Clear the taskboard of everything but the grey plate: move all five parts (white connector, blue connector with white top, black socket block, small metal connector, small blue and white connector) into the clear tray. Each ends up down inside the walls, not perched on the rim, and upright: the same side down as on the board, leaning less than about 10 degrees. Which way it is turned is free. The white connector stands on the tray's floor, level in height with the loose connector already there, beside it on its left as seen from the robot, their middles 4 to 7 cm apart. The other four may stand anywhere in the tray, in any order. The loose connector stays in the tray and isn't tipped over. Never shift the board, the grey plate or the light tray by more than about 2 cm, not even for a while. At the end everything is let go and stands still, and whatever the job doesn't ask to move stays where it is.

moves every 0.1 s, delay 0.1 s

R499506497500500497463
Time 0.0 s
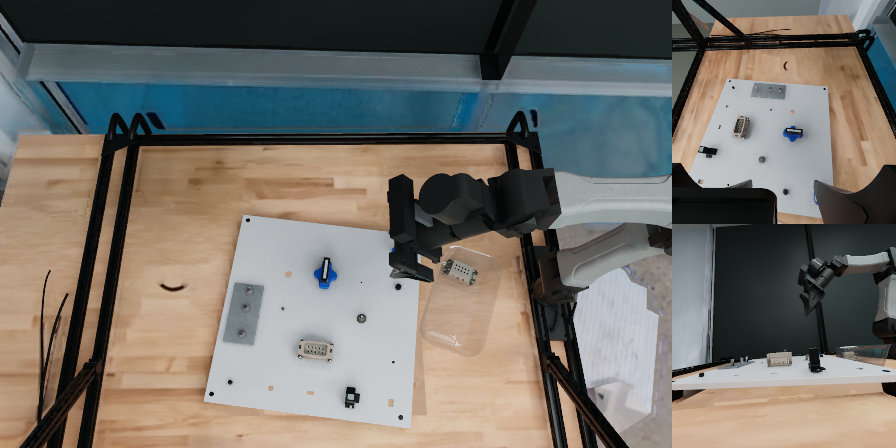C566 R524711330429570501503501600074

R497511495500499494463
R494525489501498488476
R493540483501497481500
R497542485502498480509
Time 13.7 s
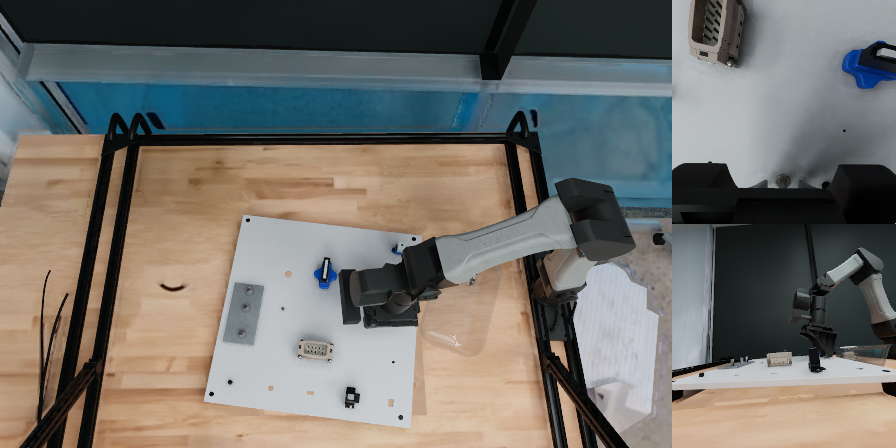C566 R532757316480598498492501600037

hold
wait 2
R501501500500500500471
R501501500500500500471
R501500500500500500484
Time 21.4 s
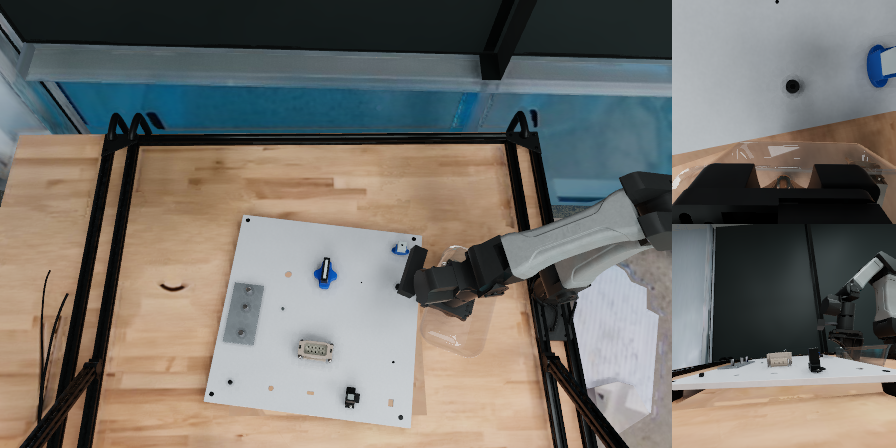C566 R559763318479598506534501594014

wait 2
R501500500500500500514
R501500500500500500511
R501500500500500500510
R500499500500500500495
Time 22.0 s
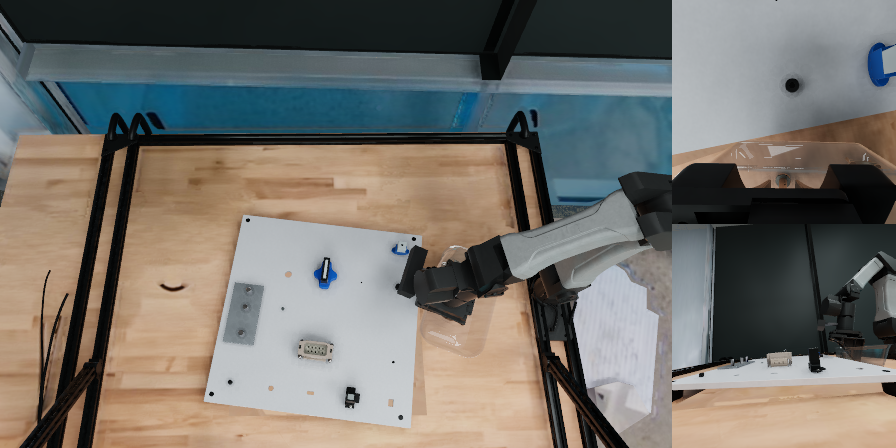C566 R559763319480598506534501594022

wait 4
R500493500
R500487500
R499471499
R497455499
R485443495
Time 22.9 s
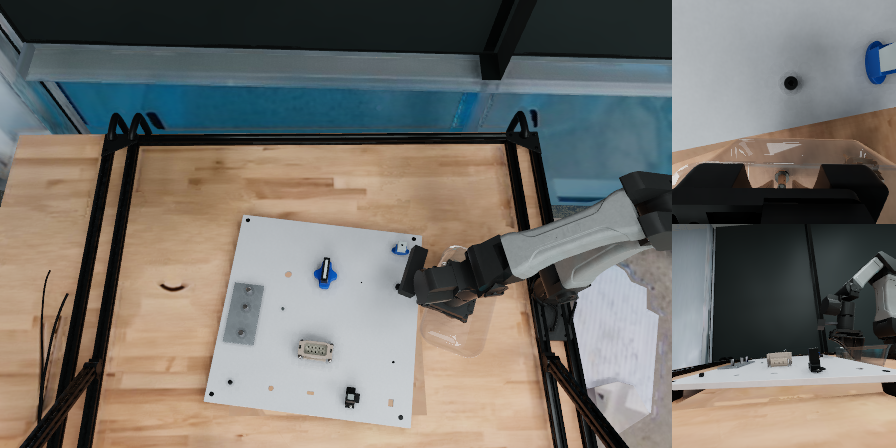C566 R559760318481598506534500594023

R479442492500499501500
R475458489501498499529
R474476489502497497529
R474489489502497495517
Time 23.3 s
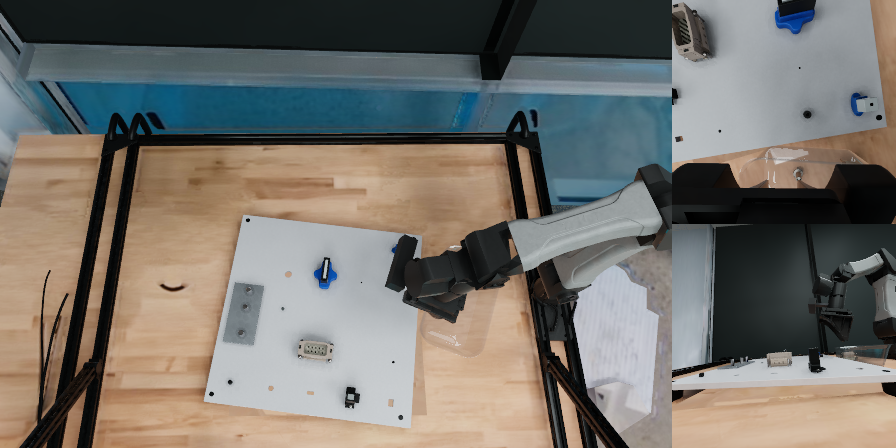C566 R546743314473596504531504595055

R485493494502499495500
R479492493502498498500
R473492492502497500500
R463493488503496501500
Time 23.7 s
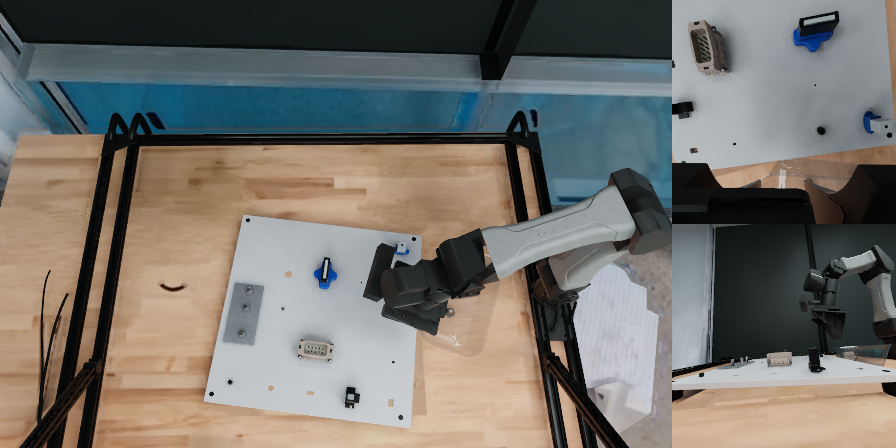C566 R539743311475597504529503596053

R469495491502496501500
R469495491502495502500
R466494491502495502500
R458493487502494503500
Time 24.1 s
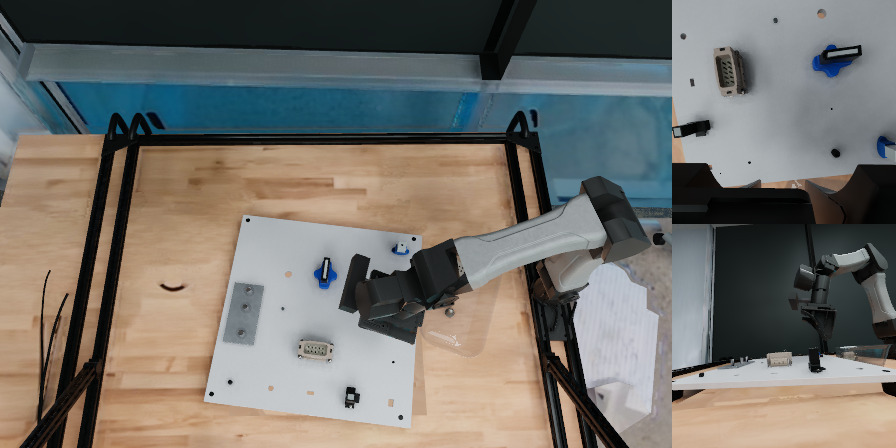C566 R528743308473596504525502597053

R466494490502495502500
R469495491503495502500
R467495491503495501500
R462495489503495502500
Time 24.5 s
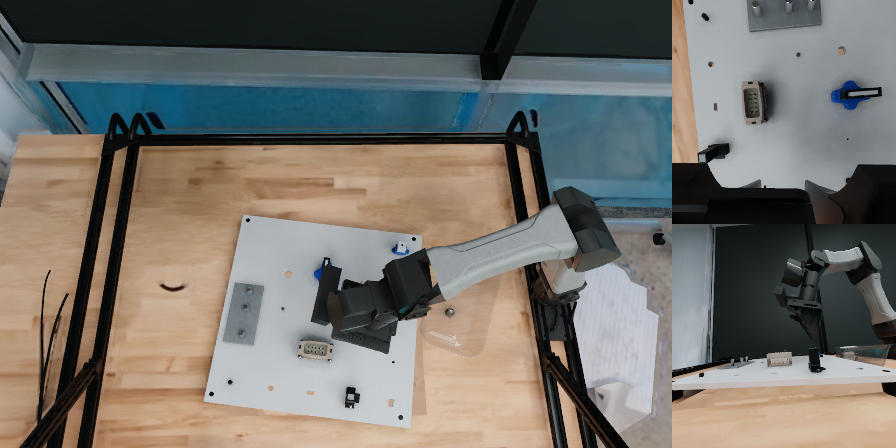C566 R515742304469595504520503598053

R470497491503495501500
R478498494503496499500
R482498496503496498500
R483498497503496498500
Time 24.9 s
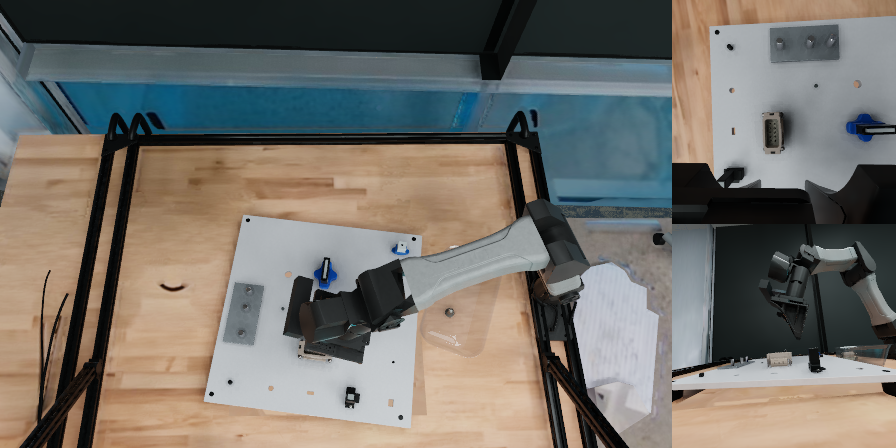C566 R504741300465594503516503599053

R487499498503497498500
R492500499503497498500
R494501499503498497500
R496501500503498497500
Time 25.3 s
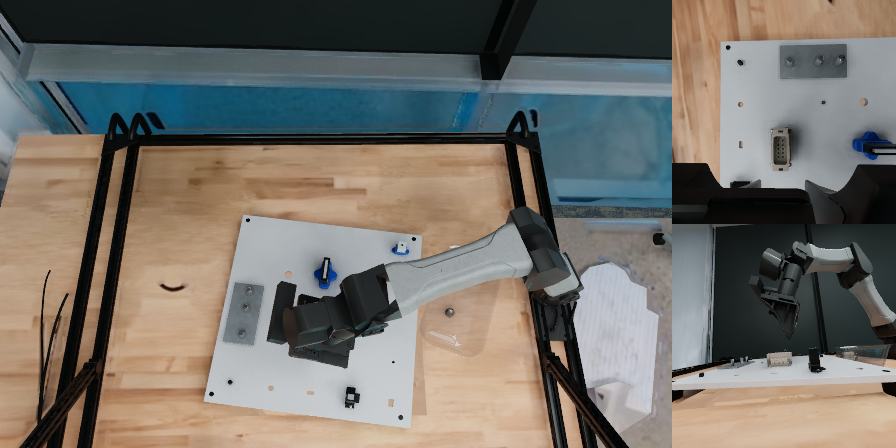C566 R498741298464593502514503599053

R495501500503498497500
R496501500503498497500
R496501500503498497500
R498501501502498498500
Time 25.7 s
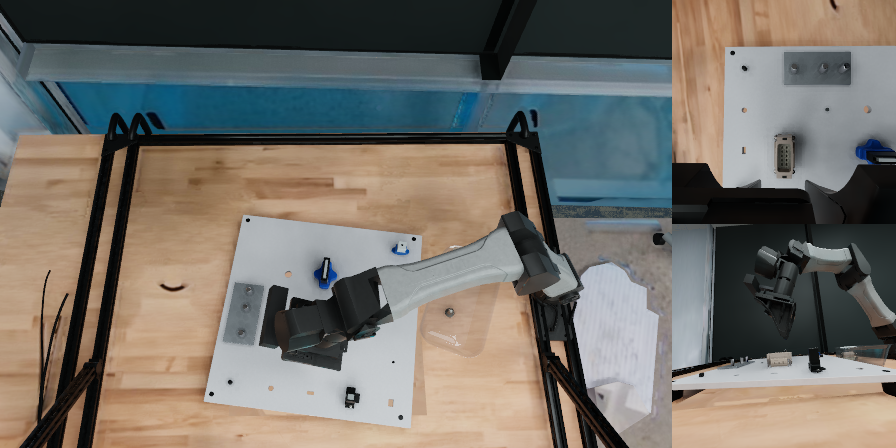C566 R495740297463593502513503599053

R501501502502499497500
R503501503502499497500
R503501503502499497500
R503502503502499497500
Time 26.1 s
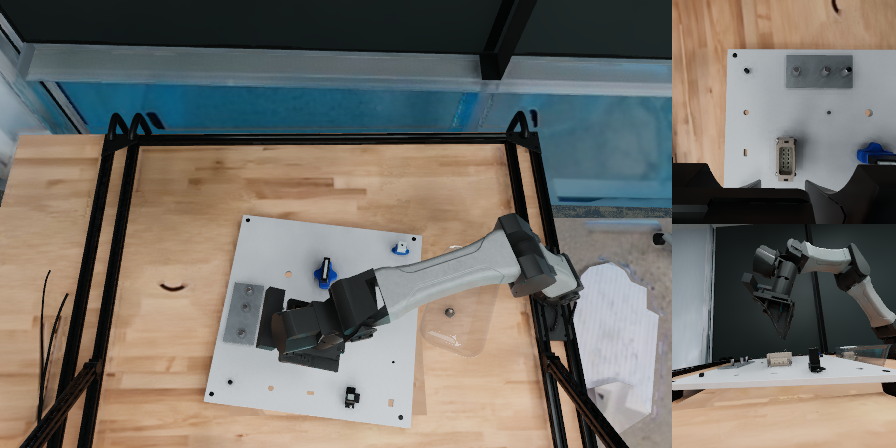C566 R495740297463593502512502599053

R503502503502499497500
R502502503502500498500
R502501502
R501500502
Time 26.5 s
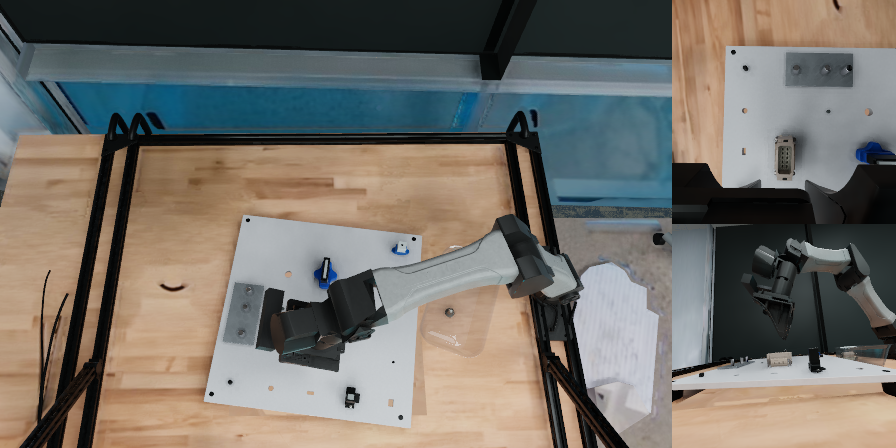C566 R496741298466594503512501599053

hold
hold
hold
hold
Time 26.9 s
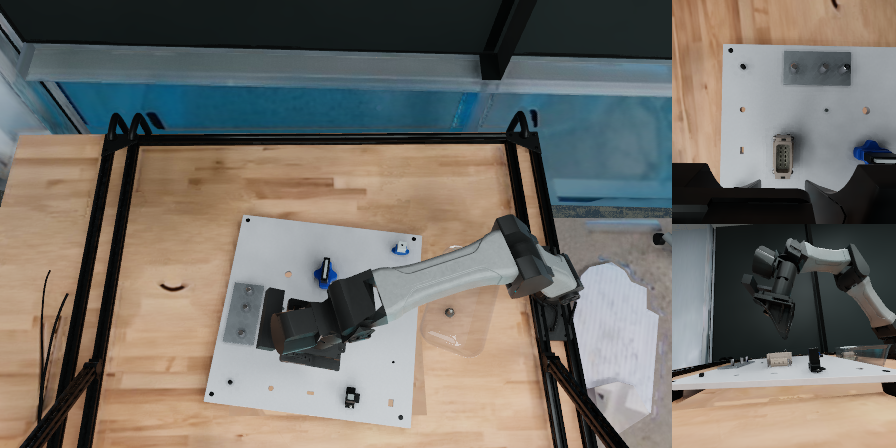C566 R496741298466594504512500599053

R498505499
R496510500
R494519500
R491524500
R490526500499501500500
R490523500
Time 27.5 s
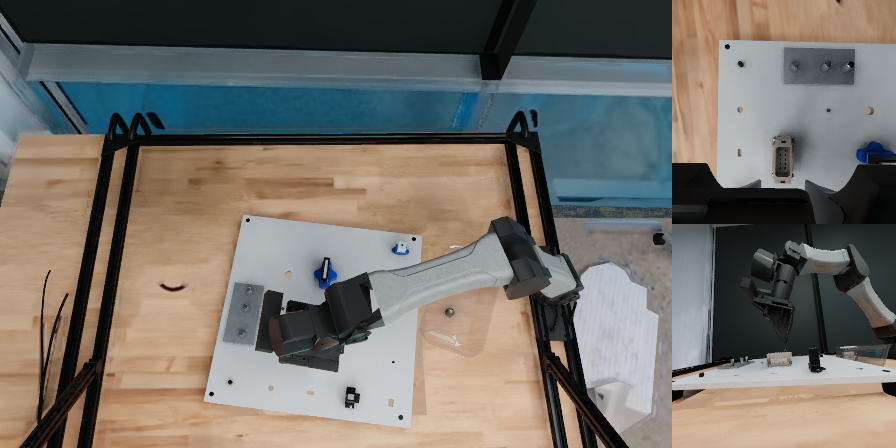C566 R495745298468594505512499599053

R490520500
R490515500499500503500
R490513500498500503500
R491515500499500503500
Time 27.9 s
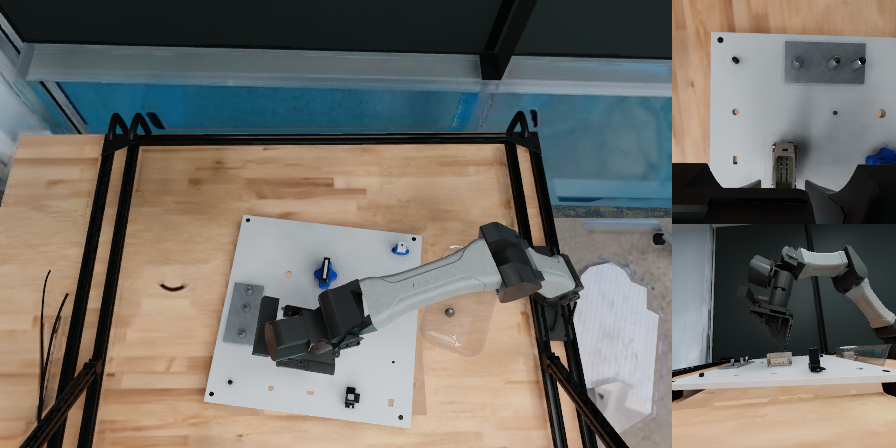C566 R494749298468595505511499599053

R491516500
R493515501
R493514502
R494513502
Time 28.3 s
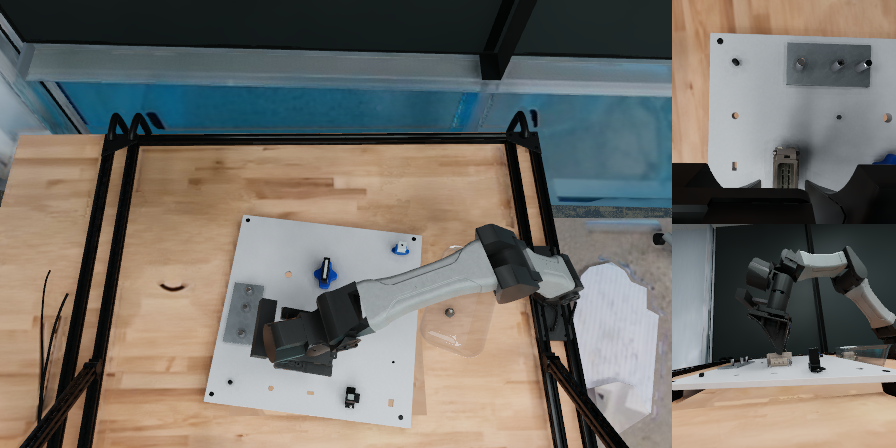C566 R493751297468595505511499599053

R494511502
R495511502
R496510502
R496509502
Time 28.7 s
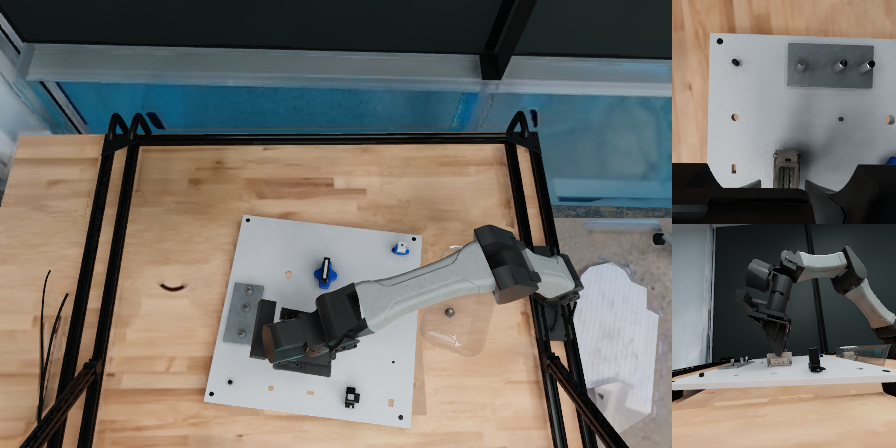C566 R492752297467594505511499599053

R496509502
R496509502
R497507502
R497504502
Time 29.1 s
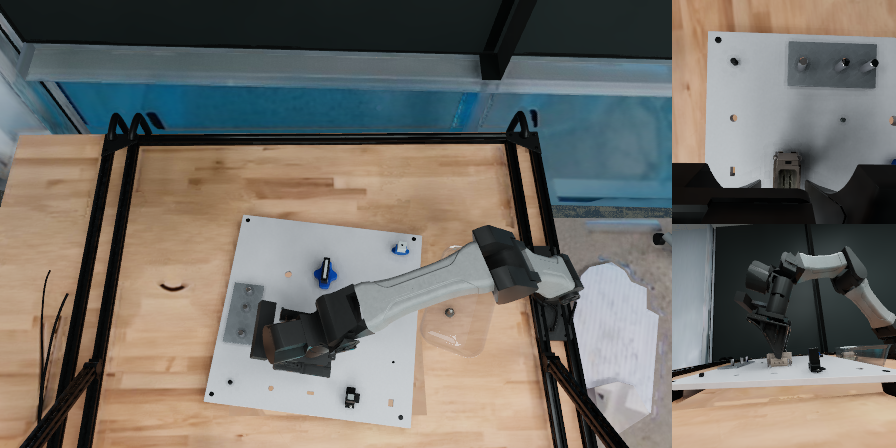C566 R492754297467594504511499599053

R497501502
R498499502
hold
hold
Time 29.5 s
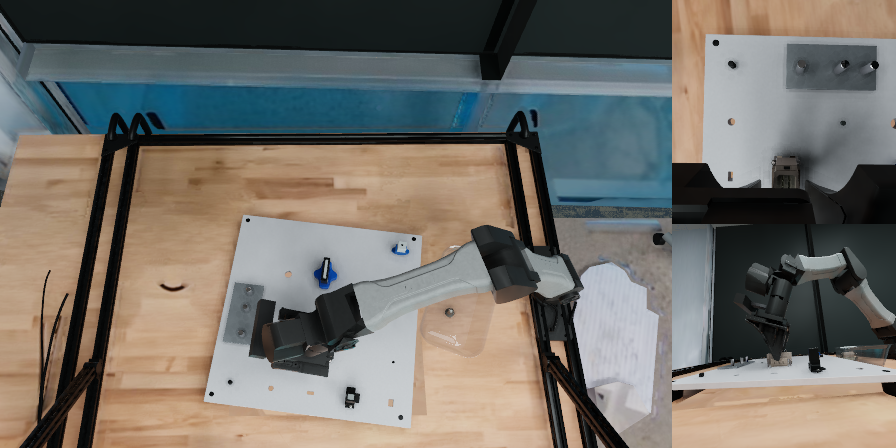C566 R491754298466594504512500599053

hold
hold
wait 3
R501500500499500499469
R501499499499500499469
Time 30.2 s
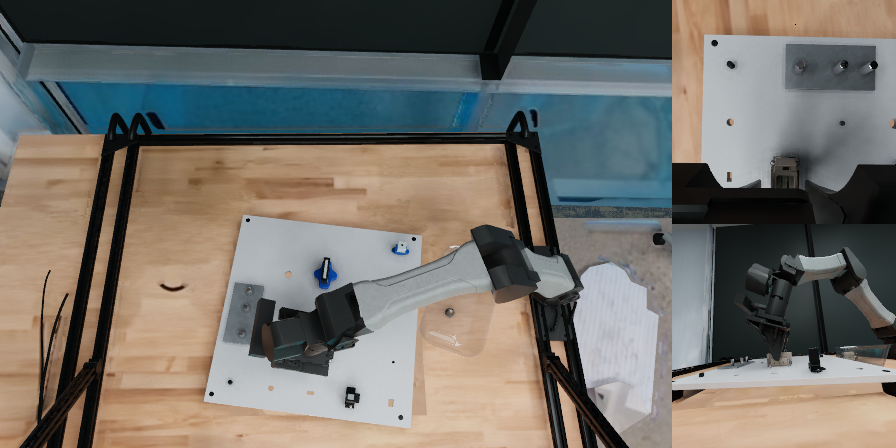C566 R491754298466594504512500599039

R501499499499500499483
R501499500499500499492
R501499500500500499492
R501499500500500499492
R502495501
R503490501
R512476505499500499490
